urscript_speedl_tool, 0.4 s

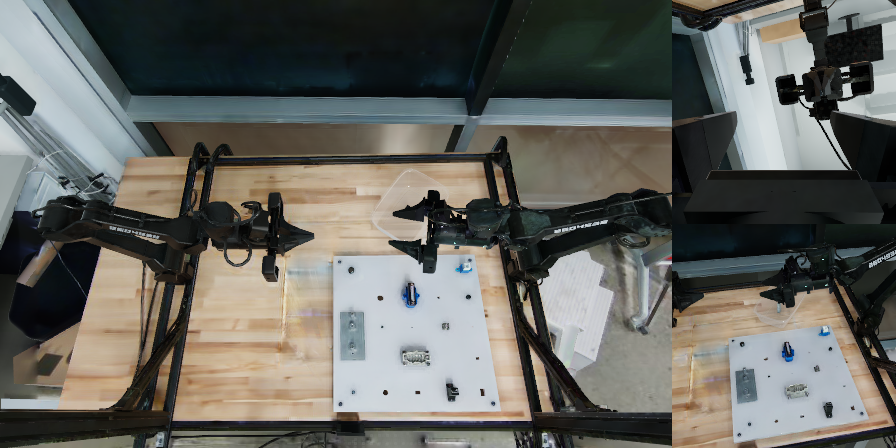R 113 772 356, -97 17 16, -19 -20 -96, 74. Camera 1022, -2 90 43, 100 2 0

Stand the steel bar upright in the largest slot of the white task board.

speedl(in_tool([0.033, -0.072, -0.006, 0.48, 0.22, 0.49]), a=5)
rq_move(44)
